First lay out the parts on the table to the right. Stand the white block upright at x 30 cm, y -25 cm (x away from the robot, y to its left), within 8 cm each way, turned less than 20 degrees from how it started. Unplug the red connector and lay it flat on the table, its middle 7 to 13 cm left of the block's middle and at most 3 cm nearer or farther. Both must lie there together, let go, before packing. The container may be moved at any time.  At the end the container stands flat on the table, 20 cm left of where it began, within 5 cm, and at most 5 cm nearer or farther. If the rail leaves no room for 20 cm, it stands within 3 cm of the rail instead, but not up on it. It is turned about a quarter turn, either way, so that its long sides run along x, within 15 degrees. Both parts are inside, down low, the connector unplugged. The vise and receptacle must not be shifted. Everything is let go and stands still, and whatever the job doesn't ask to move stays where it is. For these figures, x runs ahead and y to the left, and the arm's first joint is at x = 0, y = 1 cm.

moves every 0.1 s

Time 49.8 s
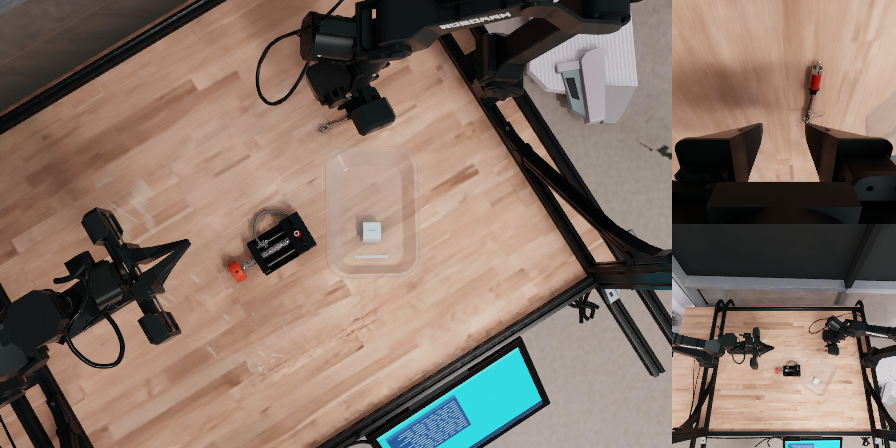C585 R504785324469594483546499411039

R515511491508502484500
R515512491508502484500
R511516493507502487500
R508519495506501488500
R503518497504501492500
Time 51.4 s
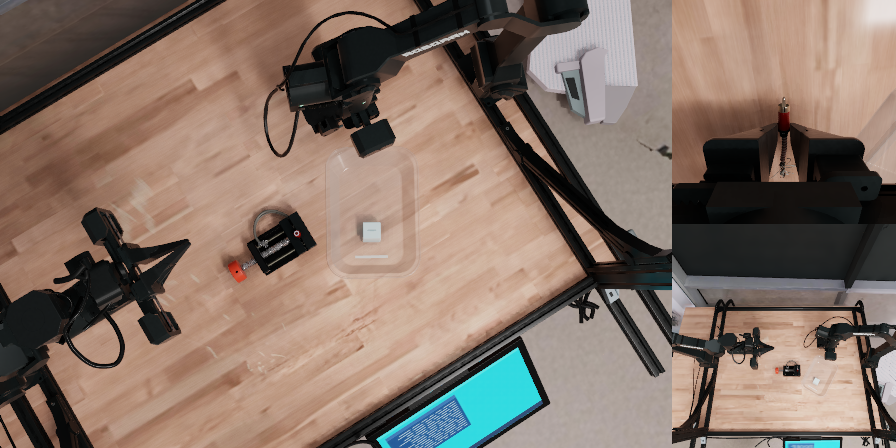C585 R509788320495600497543499410011

R499470501
R500479500
R500490500
R500497500
hold
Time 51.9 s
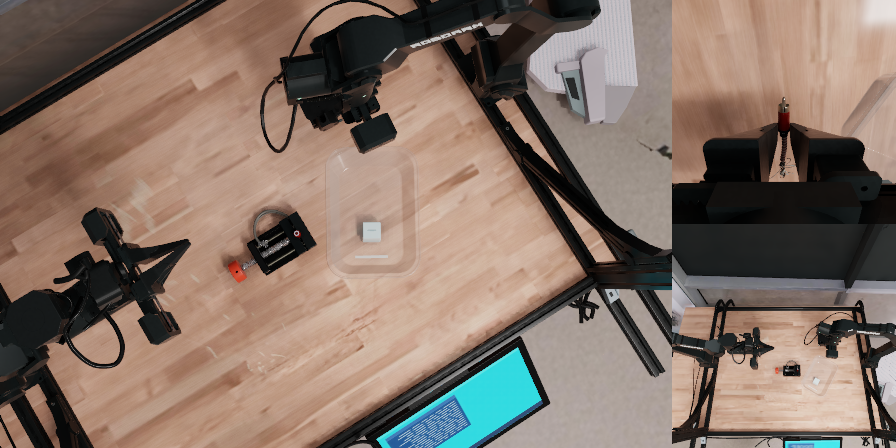C585 R509781320495600497543499410011

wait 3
R504495491500501500491
R507489483500502501491
R510489473500506501491
R512492468500510500491
R512494469500510500491
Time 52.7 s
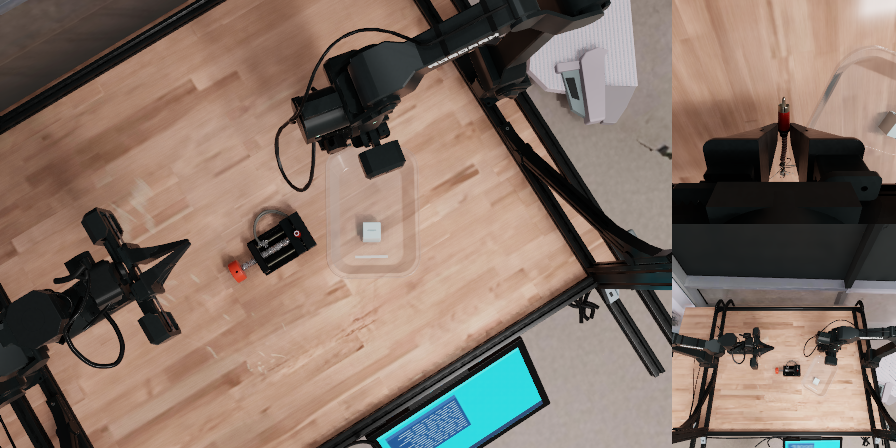C585 R514777308494600498535500406011

R512496469499512500491
R513499468500513500491
R511500469500513501491
R511504470500513500491
R512508469499513500491
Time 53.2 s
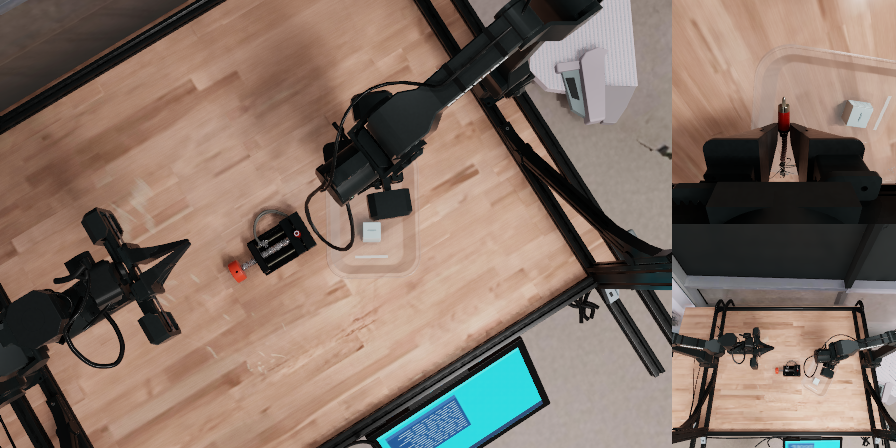C585 R520778293494600499515500401011

R510508473499511500491
R507516481500507500491
R504522488500504500491
R503519492
R501515496
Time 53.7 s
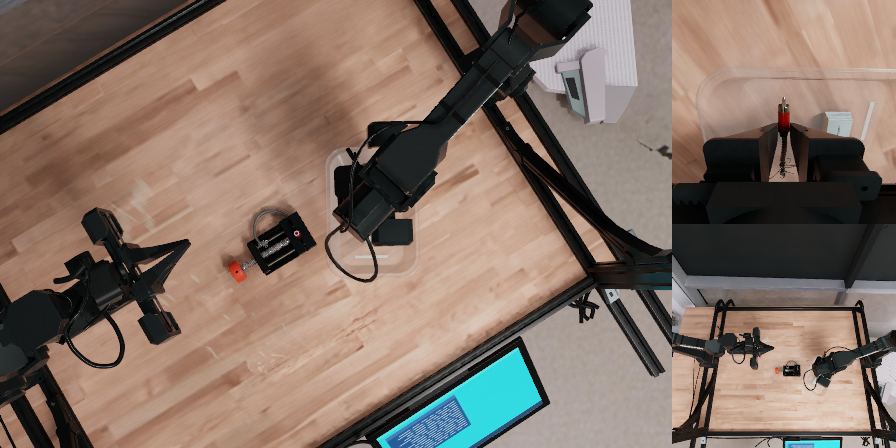C585 R523786286493600499504500400011

R500515498
R501515499
R501512499
R500506500
R500505499
